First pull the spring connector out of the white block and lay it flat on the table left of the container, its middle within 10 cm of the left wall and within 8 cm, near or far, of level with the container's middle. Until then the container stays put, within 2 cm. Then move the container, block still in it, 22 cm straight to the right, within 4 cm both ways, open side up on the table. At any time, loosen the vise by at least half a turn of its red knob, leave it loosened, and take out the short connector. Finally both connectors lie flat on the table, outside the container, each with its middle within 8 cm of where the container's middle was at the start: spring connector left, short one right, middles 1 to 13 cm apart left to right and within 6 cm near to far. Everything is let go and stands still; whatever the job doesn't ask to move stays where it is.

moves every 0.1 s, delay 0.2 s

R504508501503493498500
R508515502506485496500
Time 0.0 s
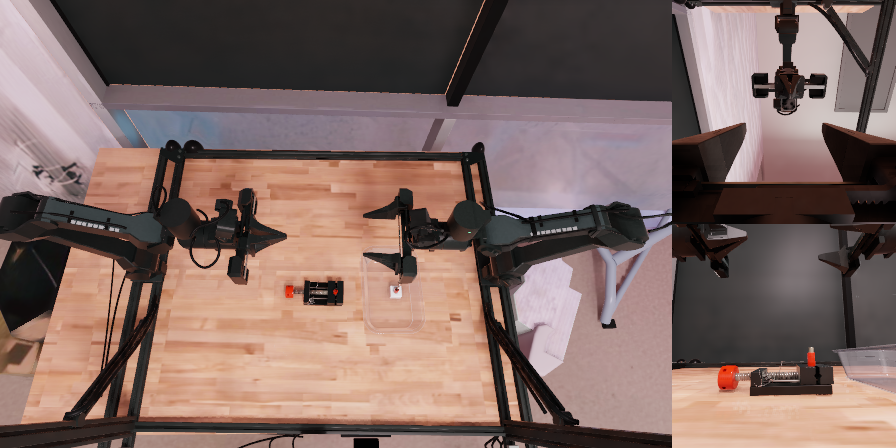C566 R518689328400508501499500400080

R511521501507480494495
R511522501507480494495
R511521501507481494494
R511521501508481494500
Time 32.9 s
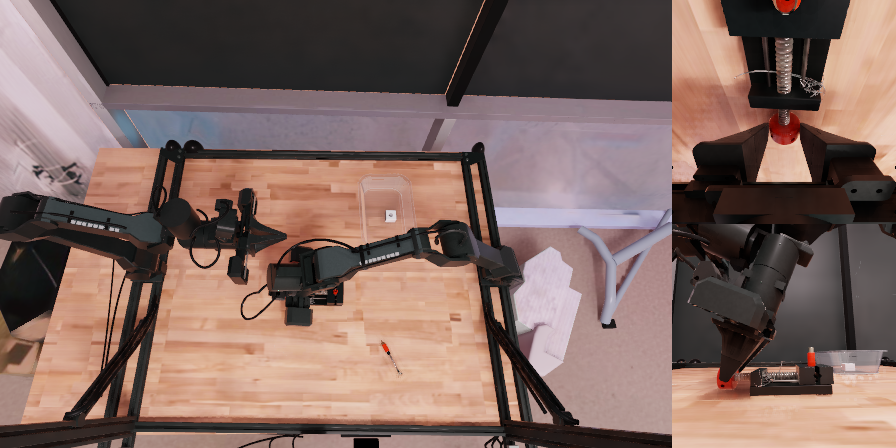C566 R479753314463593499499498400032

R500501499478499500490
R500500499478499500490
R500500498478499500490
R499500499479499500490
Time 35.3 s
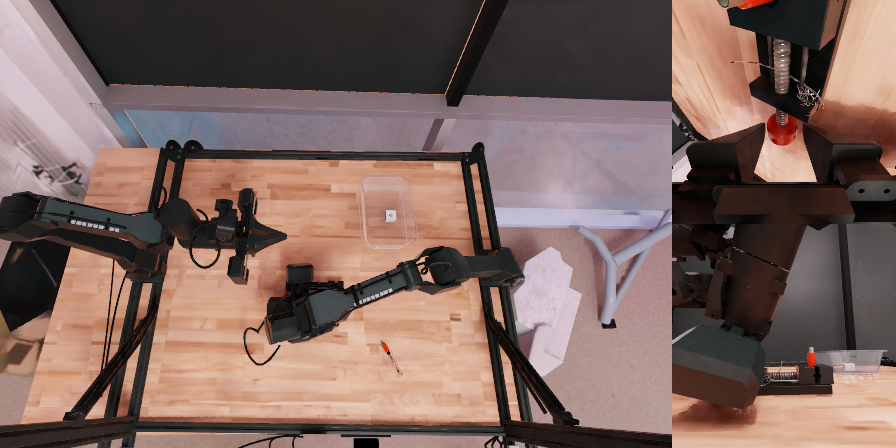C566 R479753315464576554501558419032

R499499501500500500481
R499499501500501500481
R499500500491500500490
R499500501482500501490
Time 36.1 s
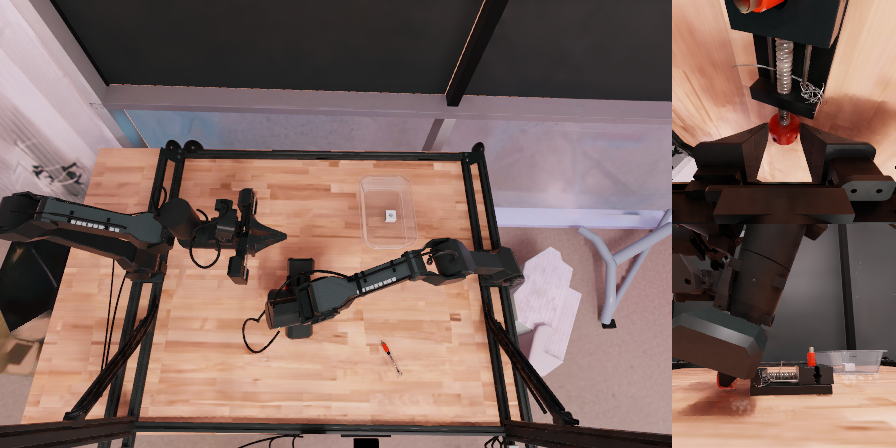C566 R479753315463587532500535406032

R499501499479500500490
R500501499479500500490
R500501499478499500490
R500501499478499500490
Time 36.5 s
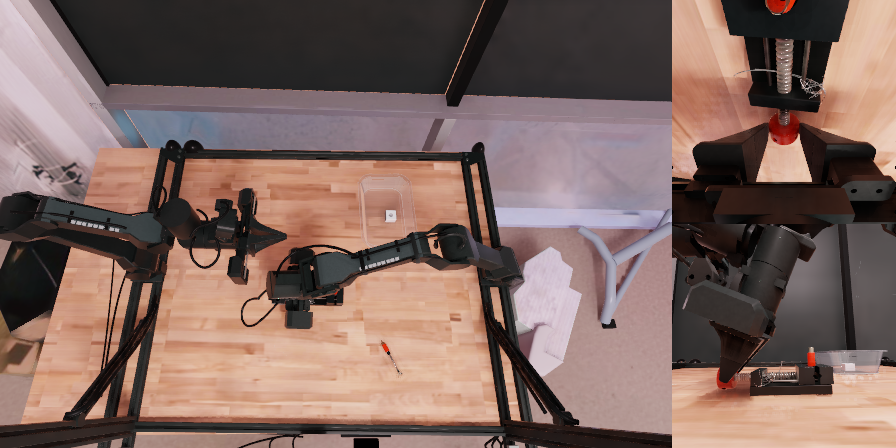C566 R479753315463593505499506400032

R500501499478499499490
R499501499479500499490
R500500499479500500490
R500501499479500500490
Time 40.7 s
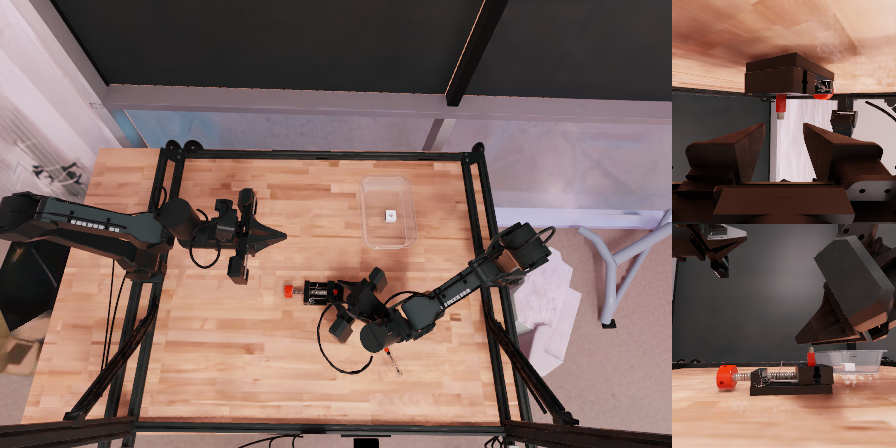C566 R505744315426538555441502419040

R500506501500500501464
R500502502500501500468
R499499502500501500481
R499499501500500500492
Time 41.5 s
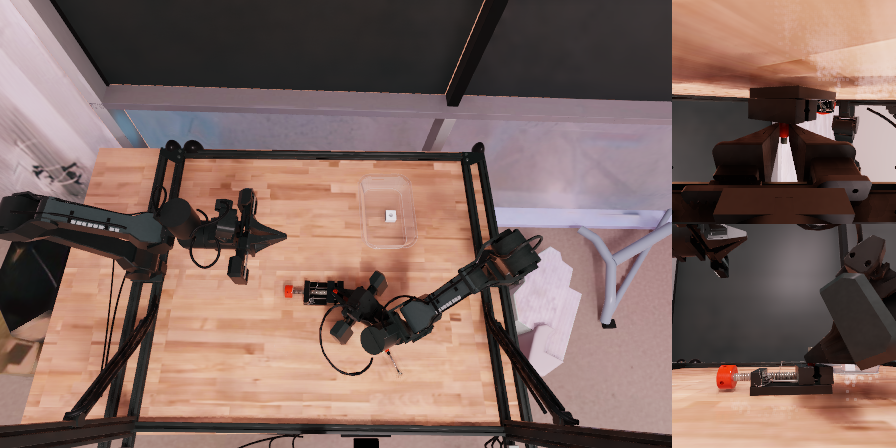C566 R506747315426537556440502420010

R499476500
R499473501
R499482501
R499493501
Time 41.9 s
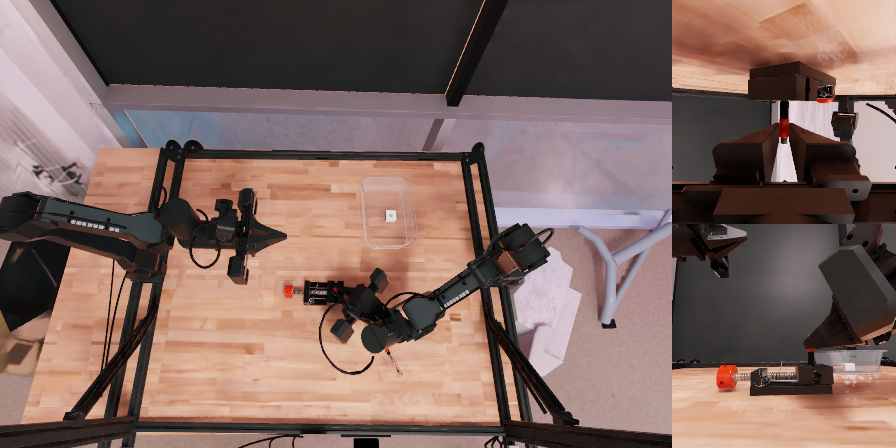C566 R506740314426538555441502419010

hold
hold
R507500503496501494492
R513500505491501488492
R517501505488500484492
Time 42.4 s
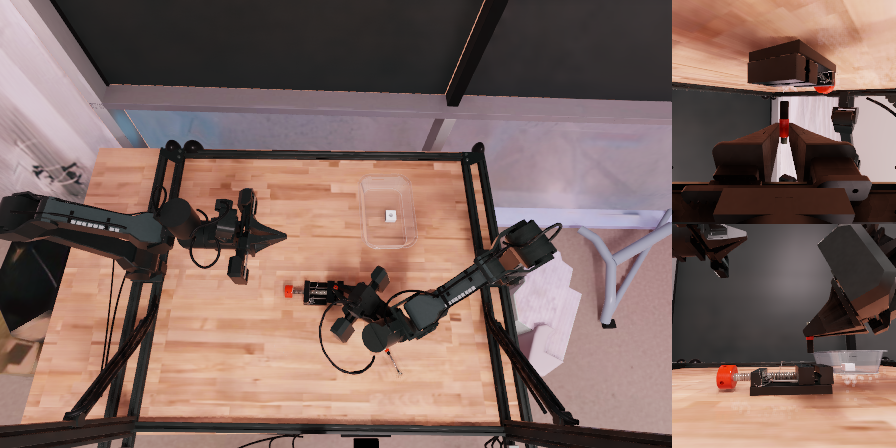C566 R506738315426538555441502419010

R517501504488500484492
R517500504488500484492
R517500504488500484492
R517501504488500484492
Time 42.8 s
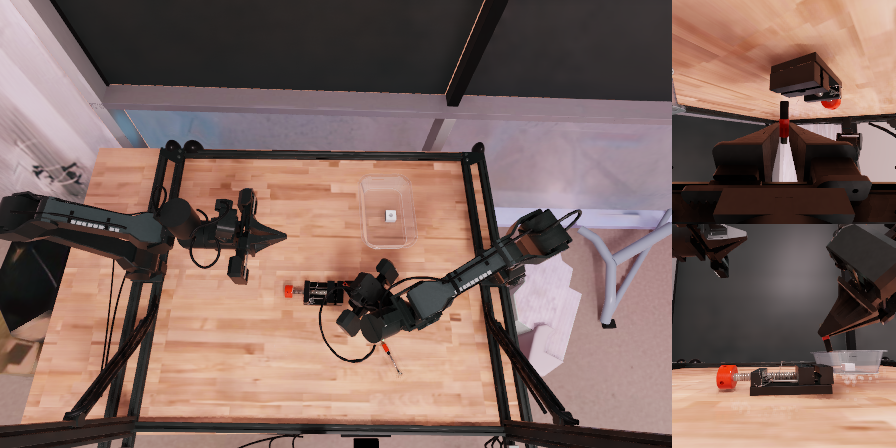C566 R514739316439564547441502420010

R517502503488500484492
R517502503488500484492
R517502503488500484492
R516503504488500484492
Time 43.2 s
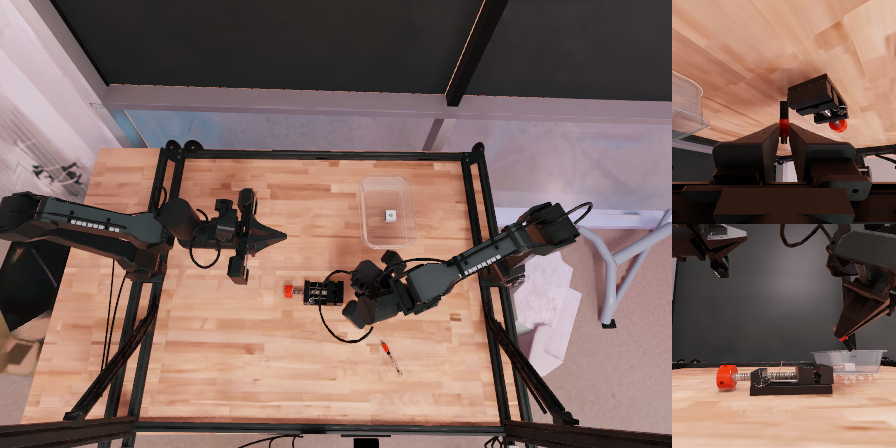C566 R521740318455583534441502419010

R516504503488500484492
R516505503489500484492
R516506502489500483492
R514506501488500483492
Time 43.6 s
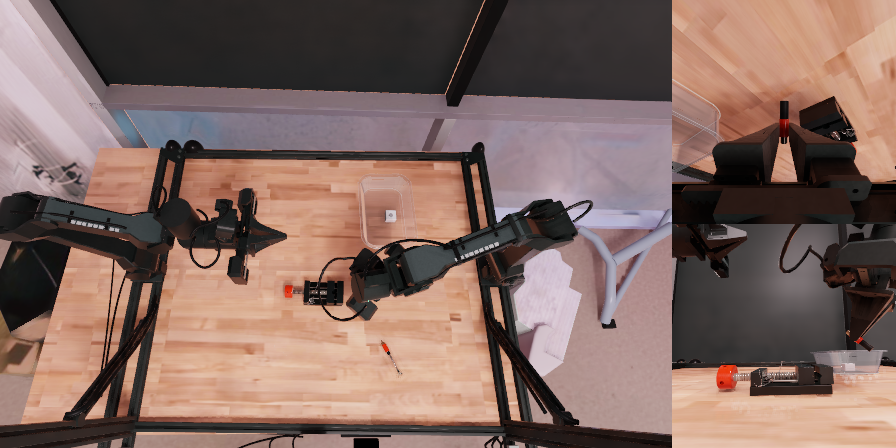C566 R528741319475595519441501419010

R513507501488500484492
R512510502488500484492
R511512501488500484492
R509513500488500484492
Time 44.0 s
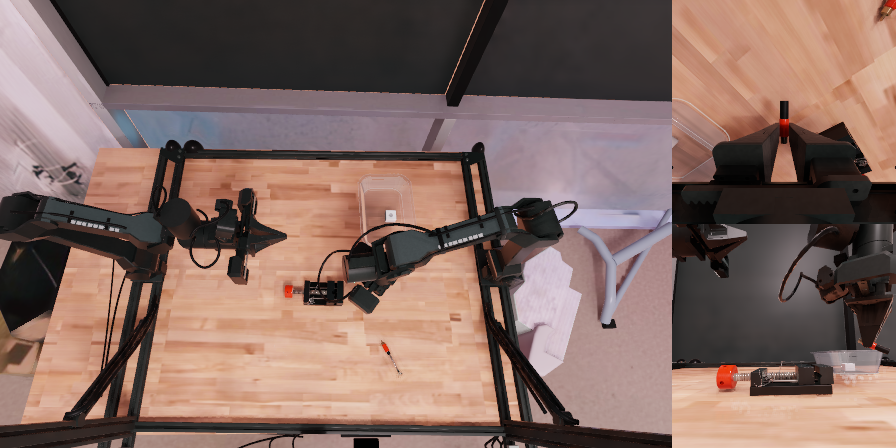C566 R533744319498600503441501419010

R508514500488500484492
R507515500488500484492
R506513500490501486492
R503509500493500491492
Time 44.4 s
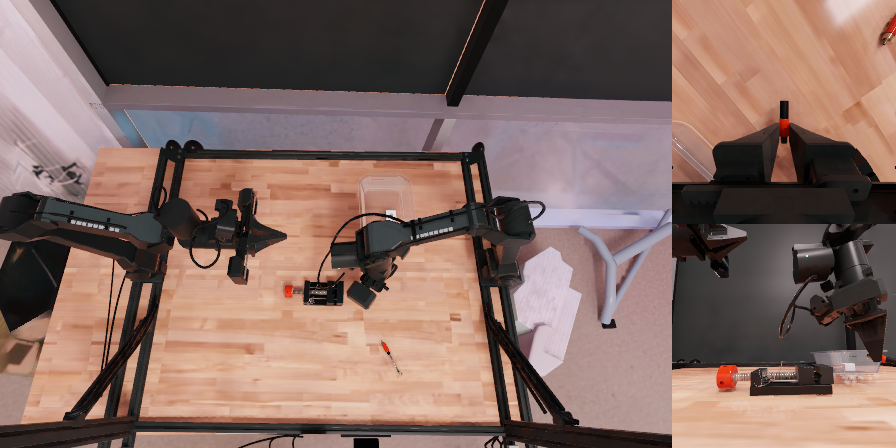C566 R537750319519597486441500419010

R501507500497500497492
R500507501
R501507500
R501506500
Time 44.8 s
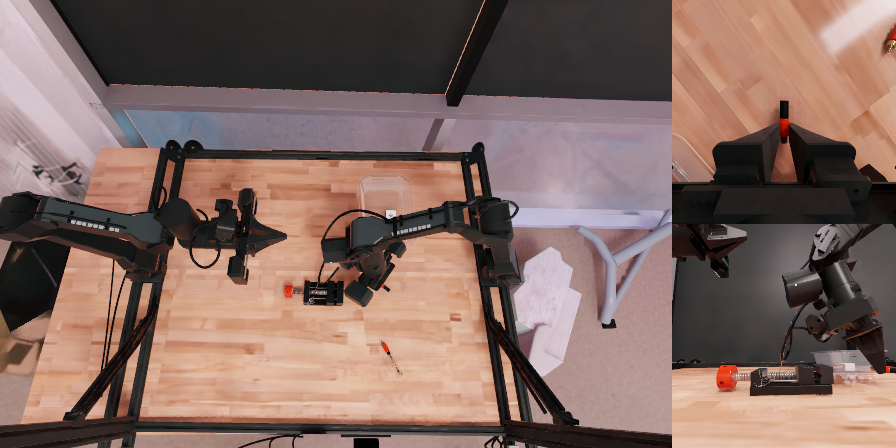C566 R538753319527594480441500419010

R501506500
R501506501
R500506500
R500503500
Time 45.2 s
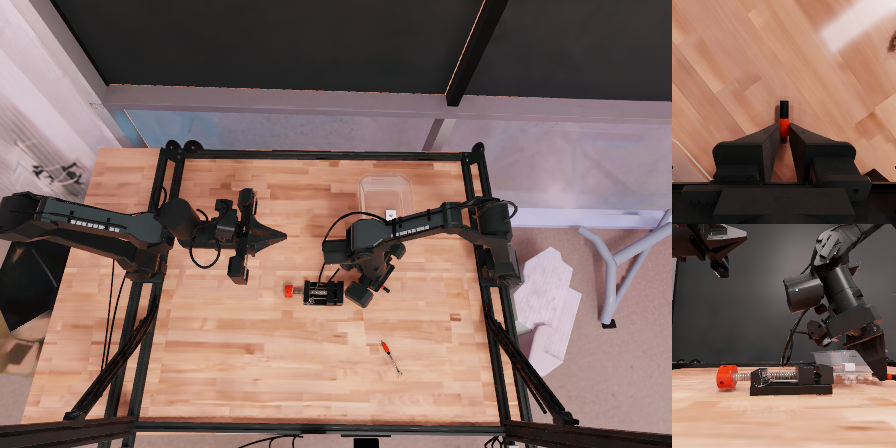C566 R538756319526595480441500419010

hold
hold
hold
R500500500500500500514
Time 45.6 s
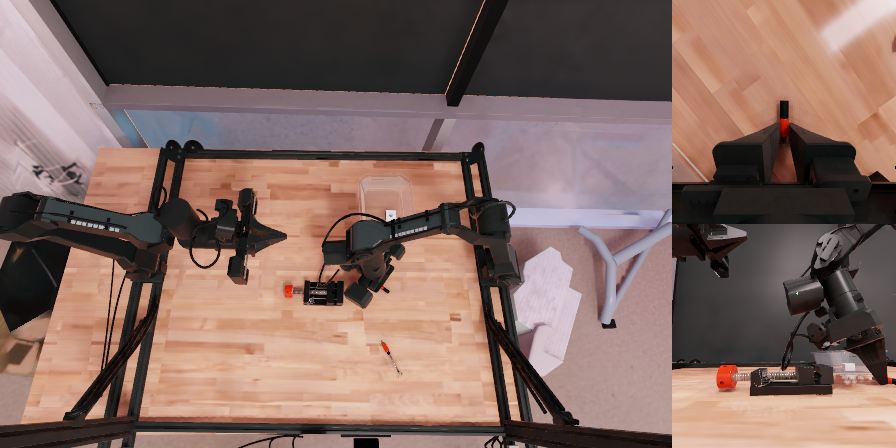C566 R538757319526595480441500419010

R500501500500500499513
R500500500500500500510
hold
hold
hold
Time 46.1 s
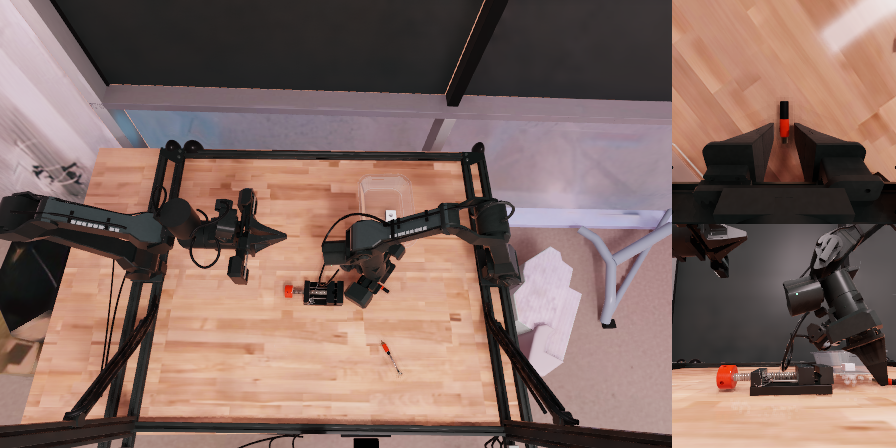C566 R538757319526594480441500419021

R500489498501501500508
R501477496501502500508
R500472482504506504517
R501474469506510506513
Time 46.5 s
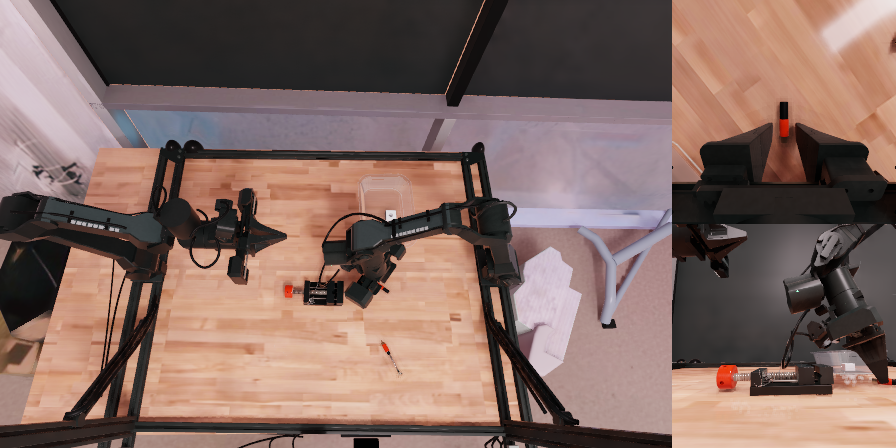C566 R538753319526595481440501420028

R503484462506511506518
R503494464506510506511
R502500469505507505506
R501500469505507505511
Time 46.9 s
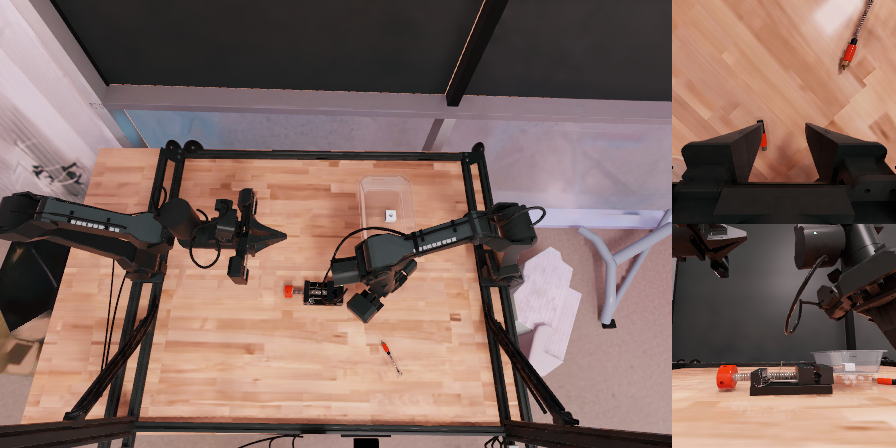C566 R539746305517598486430502429050

R502499466505508505511
R503500468505508504506
R501501472504507504512
R500502476504507504511
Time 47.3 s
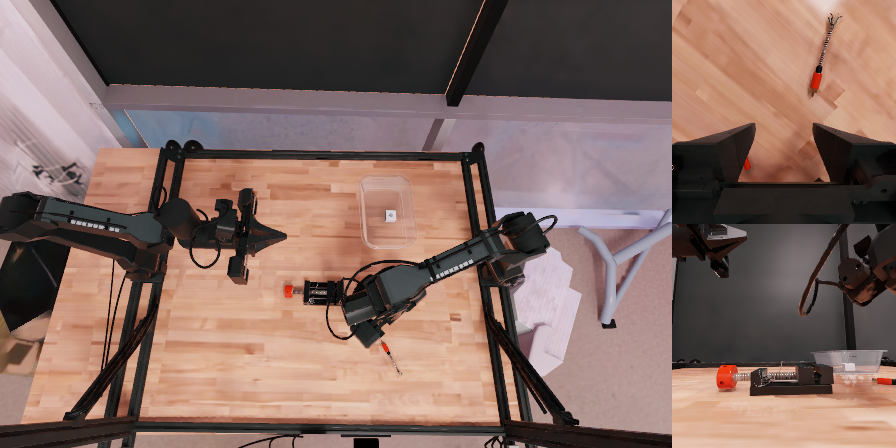C566 R540746292509599492423502437061

R501502479504506504507
R500501483503505503500
R499501488502504502500
R500505492502503502500
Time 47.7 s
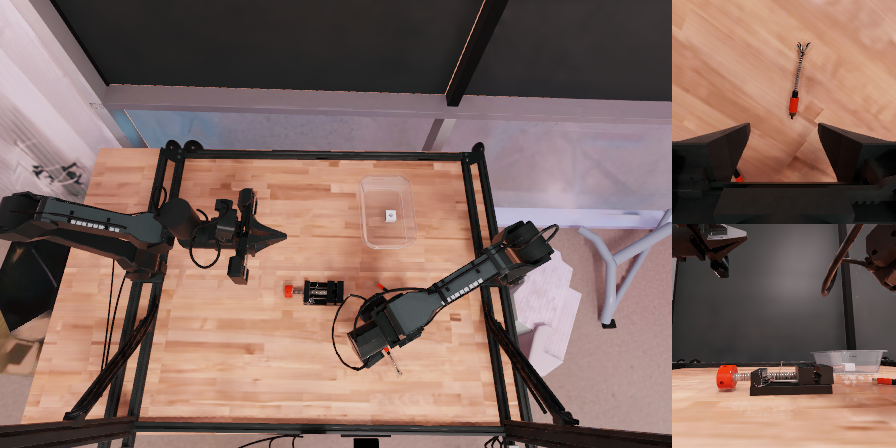C566 R540747283504600497418501443072

R499507496501503502500
R500508498501502501500
R500506498501502501500
R500505498
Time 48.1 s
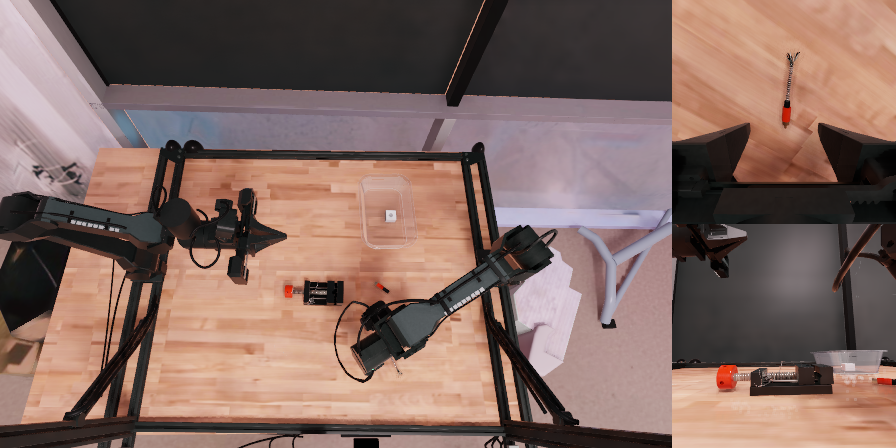C566 R540749281502600498416501446072

R500505498501502501500
R500506498502502501500
R500504499
hold
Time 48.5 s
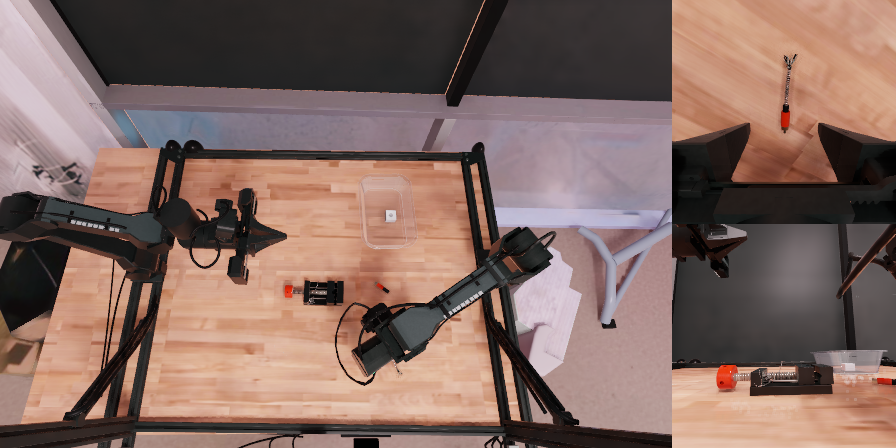C566 R540751280500600500414500448072

hold
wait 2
R501508502
R502516503
R502513503
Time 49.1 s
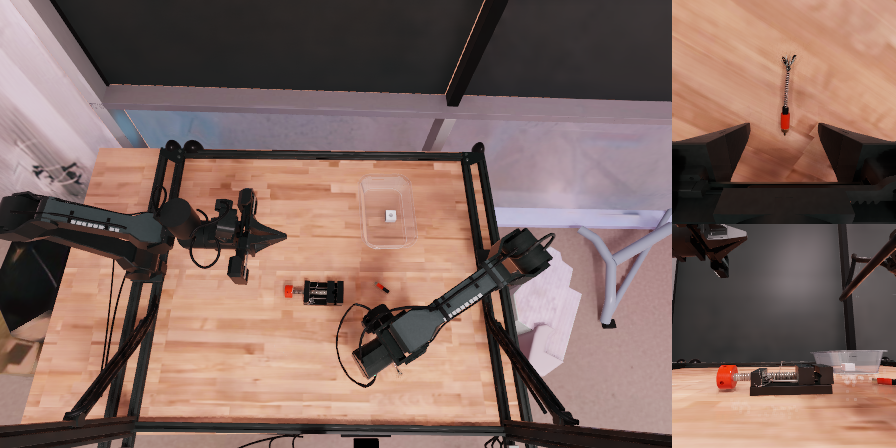C566 R540752280500600501414500449072

R501509501
R500508501
R501505501500500500460
R500502500500500500460
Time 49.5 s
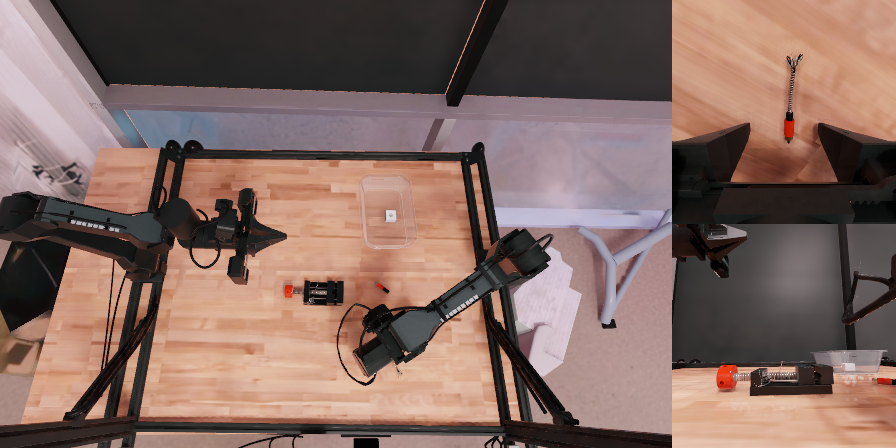C566 R541757281500600501414501449072

R501501501500500500460
R500500500500500500461
R500501501500500500473
R500500500500500500490
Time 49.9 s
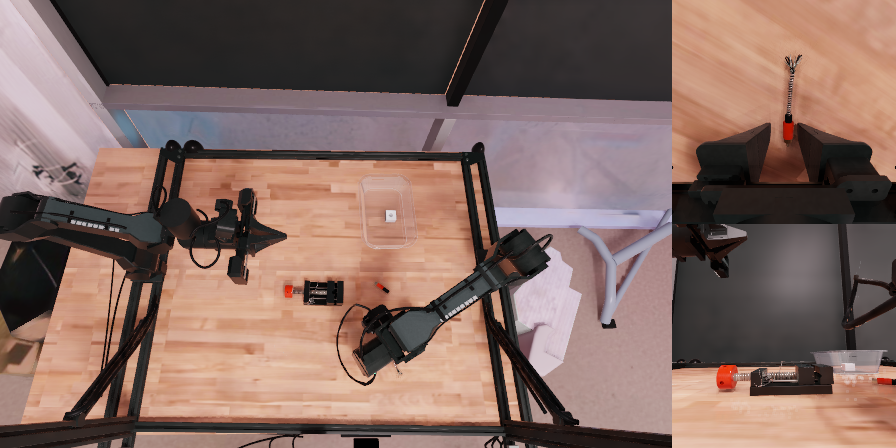C566 R541757281500600500414500449011

R500500500500500500491
R500501500500500500491
hold
R501494500
R500487500
R499484499
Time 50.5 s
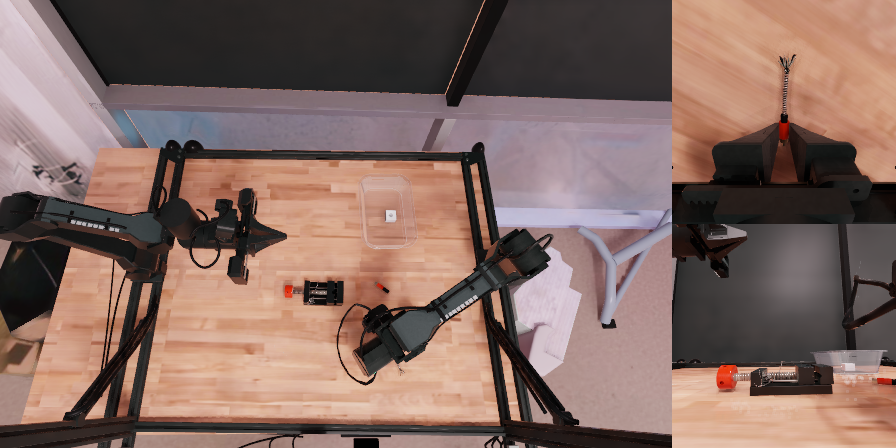C566 R540757281499600500414499449010

R500485500
R500492500
R499497500
hold
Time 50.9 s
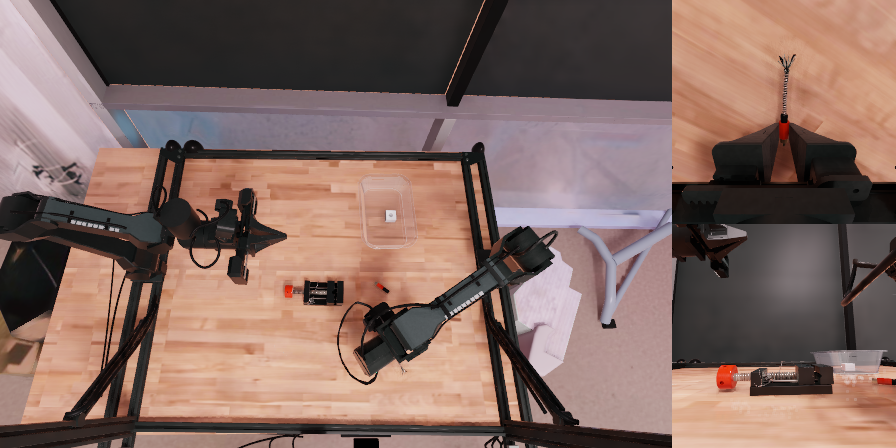C566 R541752281500600500414500449010

hold
R499499513500494500491
R498500527500488500491
R498500536500484499491
R497500537500483499491
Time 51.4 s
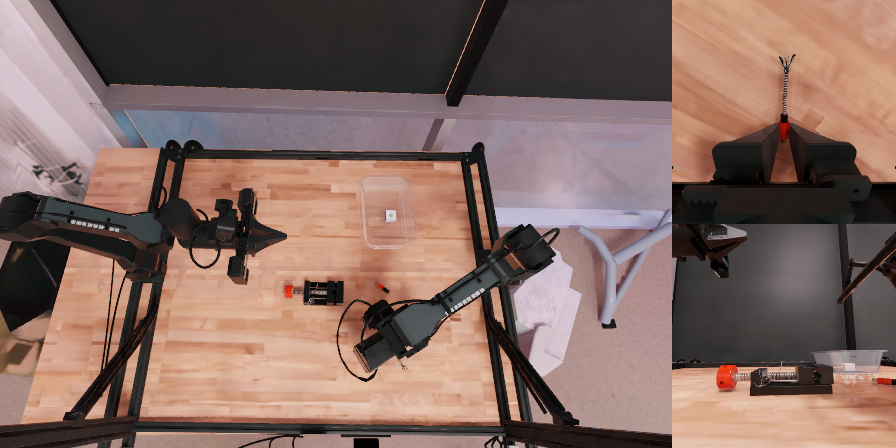C566 R540751287500600500418500442010

R497500527500487500491
R498501528500487500491
R498502532500485500491
R498502526500487500491
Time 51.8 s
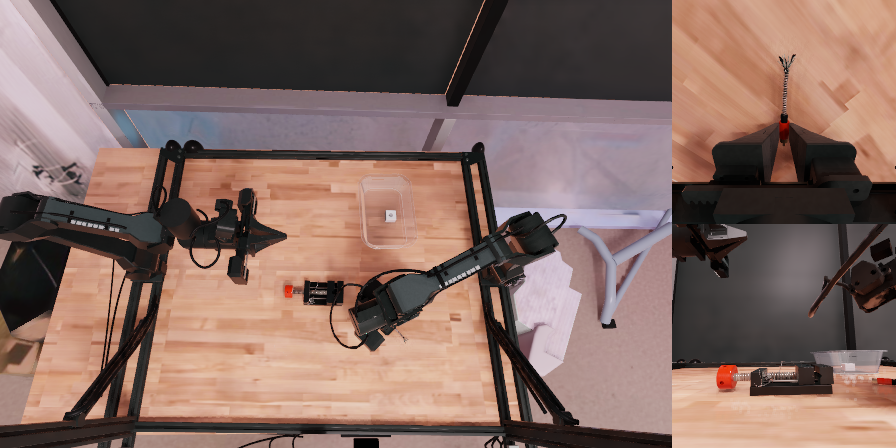C566 R540752299501600500431500427010

R499510512500494500491
R500518505
R500515503
R500509502
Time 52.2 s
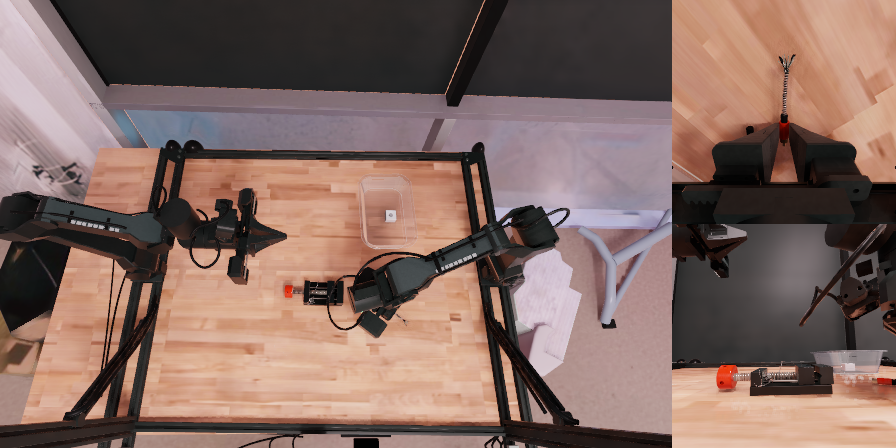C566 R539755306500600500440500420010

R500503500500499500514
R500501500500499500512
R500501499500499500510
hold
